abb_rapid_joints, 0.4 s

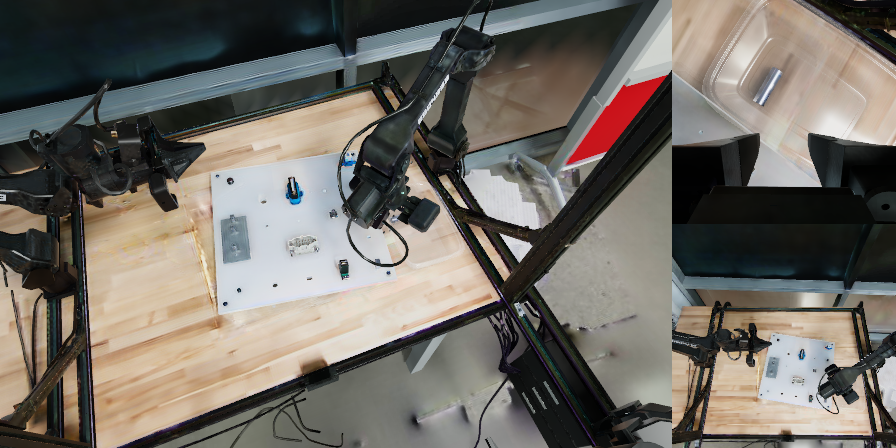R joints 31 98 70 -77 -4 0, 195 133 108, -27 -7 -96, -49 87 8, 40. Camera 494 562 856, -19 -50 -84, -94 35 0
MoveAbsJ [31.2,97.8,69.7,-77.0,-4.3,0.4], vmax, fine, tool0;
g_MoveTo 39.8;

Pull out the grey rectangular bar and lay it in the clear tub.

MoveAbsJ [34.7,101.3,75.3,-74.8,-1.6,-13.7], vmax, fine, tool0;
g_MoveTo 40.3;
